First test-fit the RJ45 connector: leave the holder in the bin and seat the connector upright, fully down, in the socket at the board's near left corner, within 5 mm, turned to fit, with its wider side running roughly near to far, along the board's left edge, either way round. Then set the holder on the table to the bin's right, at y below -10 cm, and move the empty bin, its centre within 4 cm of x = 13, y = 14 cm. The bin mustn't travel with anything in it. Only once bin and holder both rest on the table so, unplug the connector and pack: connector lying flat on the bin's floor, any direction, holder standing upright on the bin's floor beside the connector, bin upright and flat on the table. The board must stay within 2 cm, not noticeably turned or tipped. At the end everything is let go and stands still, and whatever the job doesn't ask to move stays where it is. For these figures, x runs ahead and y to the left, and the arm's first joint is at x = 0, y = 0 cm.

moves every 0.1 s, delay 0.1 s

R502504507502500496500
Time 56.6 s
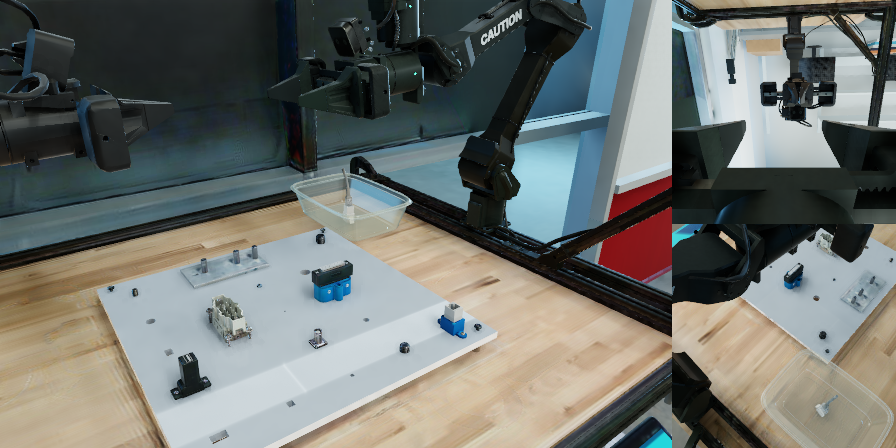C524 R484530412416511448552497415080

R503508514505501492500
R504513522508501487494
R506515527509501485494
R507517529509501484493
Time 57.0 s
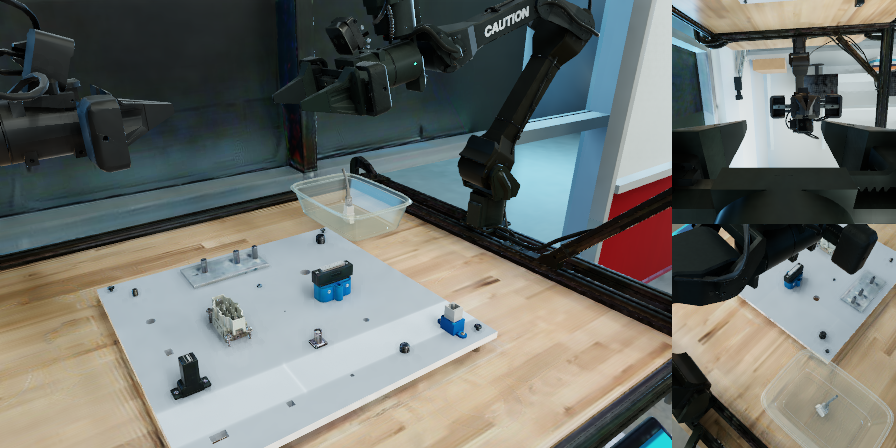C524 R486534420418528451550496414075

R508517529509501484500
R508516529509501484494
R507516530510501484495
R507517530510501483493
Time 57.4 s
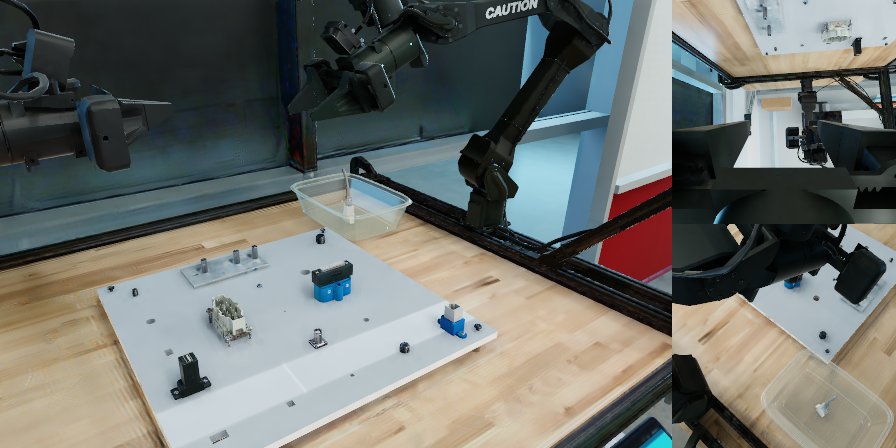C524 R489540432426552457548495412068

R507517530510501483495
R508516529509501483494
R508516529509501484500
R508516529510501484494
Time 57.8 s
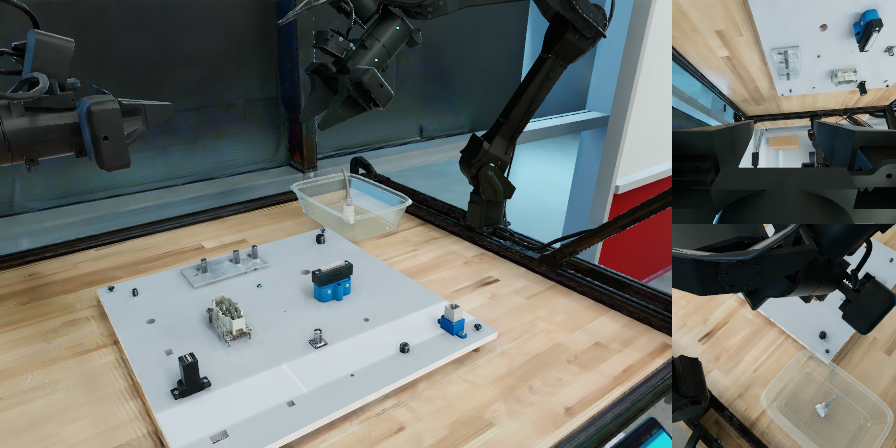C524 R492547444440572466545496411061

R507517530510501483495
R507516530509501483493
R508516530509501483495
R509516530510501483494
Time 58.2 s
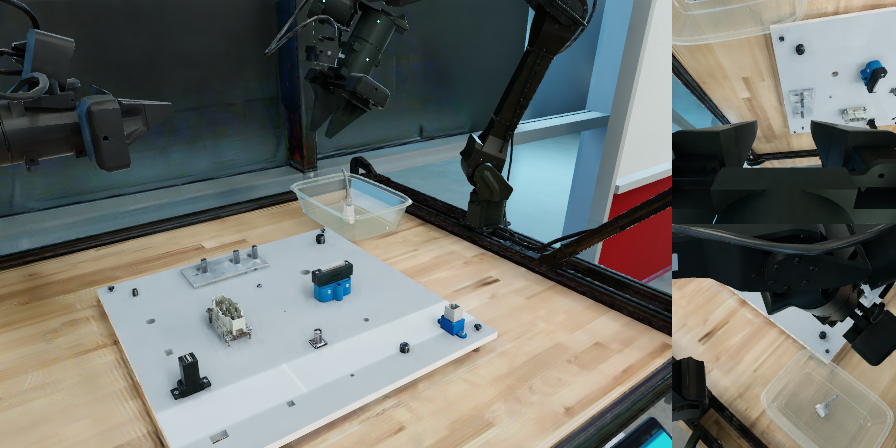C524 R495553456458588477543497410054

R508516530510501484500
R508516530509501484494
R508516531509501483495
R509516531510501483493
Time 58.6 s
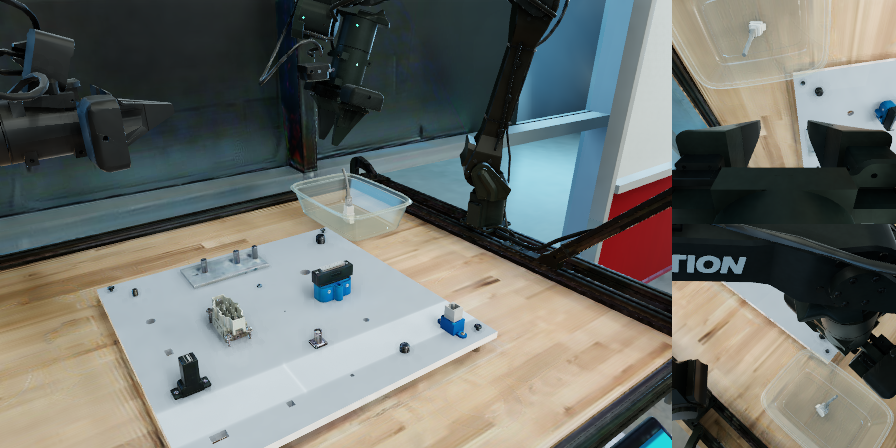C524 R499559468479597489542498409047

R509516529509501484495
R506511519506501490500
R506510513503500494500
R508512512502500496500
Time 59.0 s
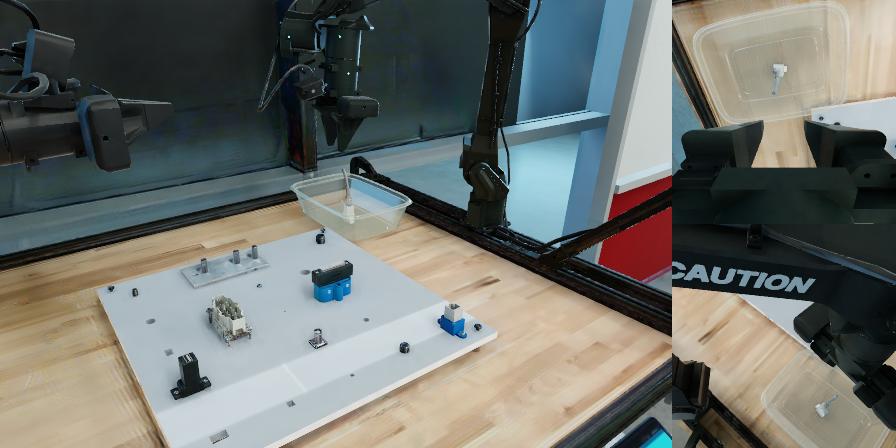C524 R502563477494600498541500409042

R509513513503500495500
R507510510502500496500
R506508507502500497500
R504505505
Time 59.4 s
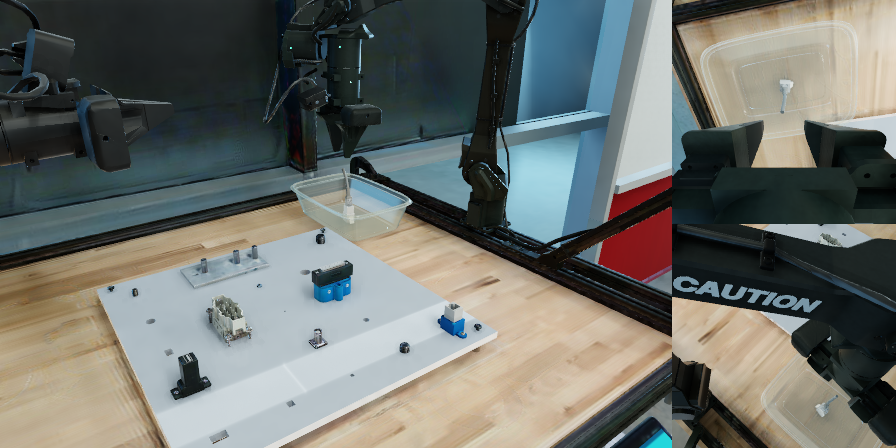C524 R505568481499600500541501409042

R504505503
R503504503
R504505503
R503505502
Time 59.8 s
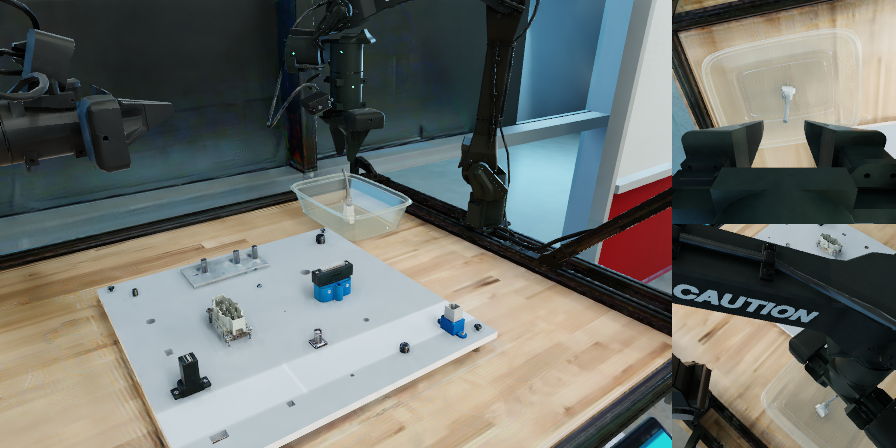C524 R506569482500600501541501409042

R503505502
R504504502500500499500
R502503501
hold
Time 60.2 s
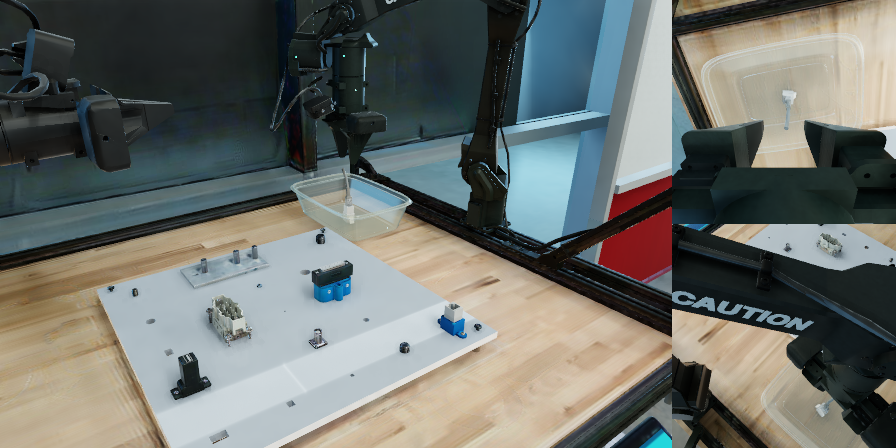C524 R507571483500600501541501409042

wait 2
R501508500500500499494
R500514500500500500494
R500523499500500500489
R500526499500499500492
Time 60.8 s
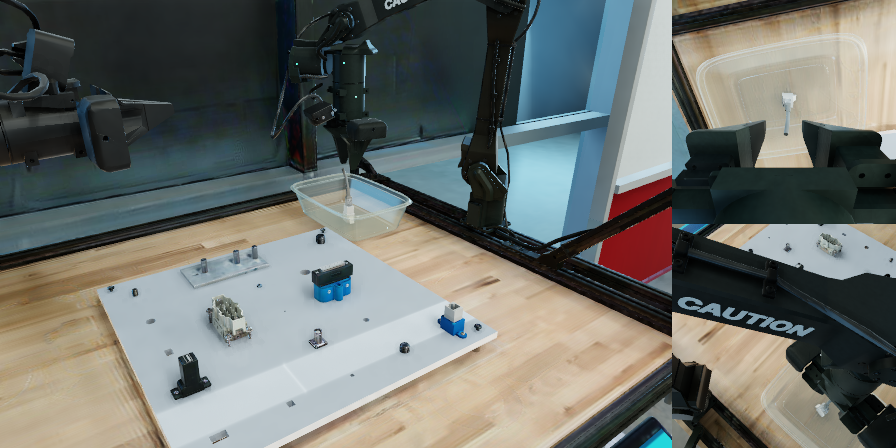C524 R507576483500600501541501409035

R500524499500499500495
R499519499500500500493
R500516500500500500494
R500513500
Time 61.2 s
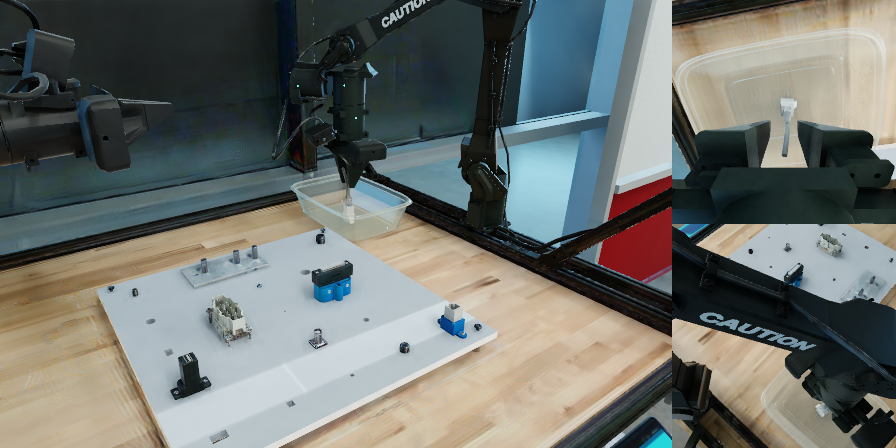C524 R507584482500600501542501409025

R500511499
R499508500
R500505500
R500504500
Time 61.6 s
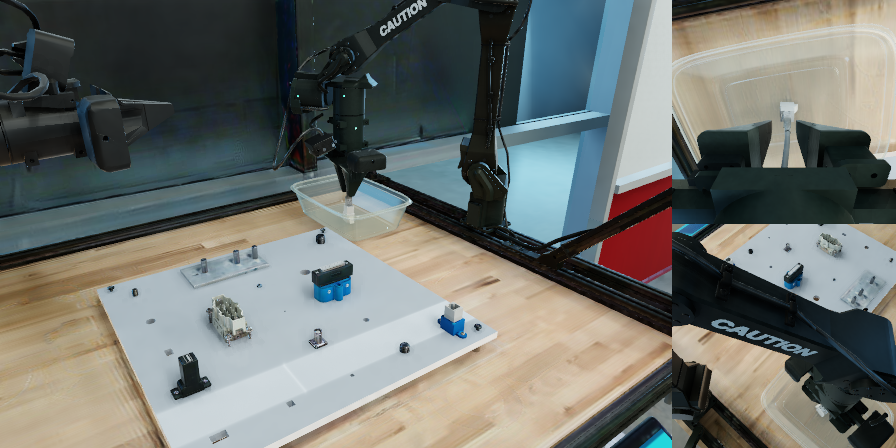C524 R507587482500600501542501409025

R500505500
R500506500
R500506500
R500505500
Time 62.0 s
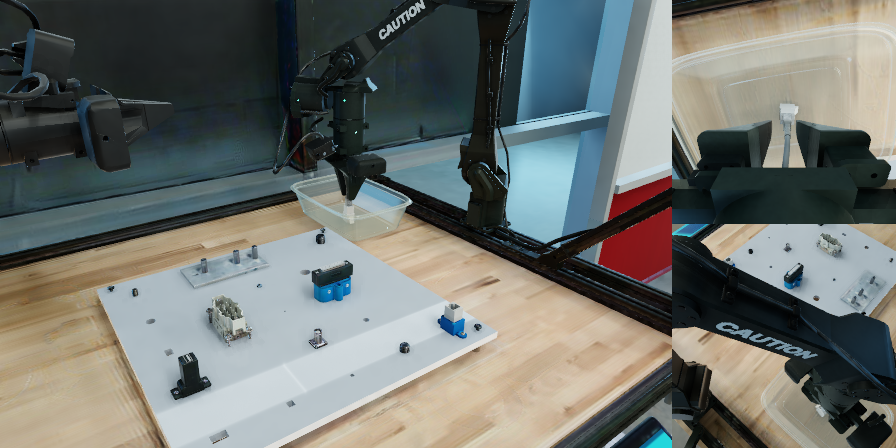C524 R507589482500600501542501409025

R500502500500500500475
R500501500500500500475
R500500500500500500487
R500500500500500499492
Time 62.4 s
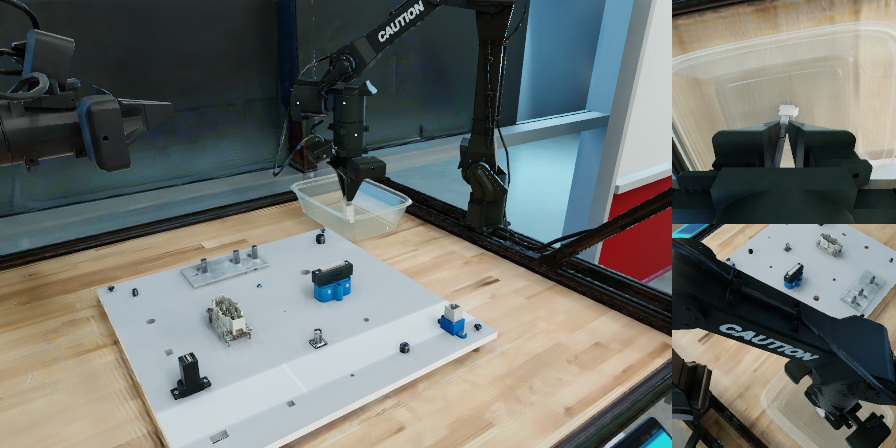C524 R507590482500600501542501409008

R500500500500500500493
R500500500500500500493
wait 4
R500496500
R500493499
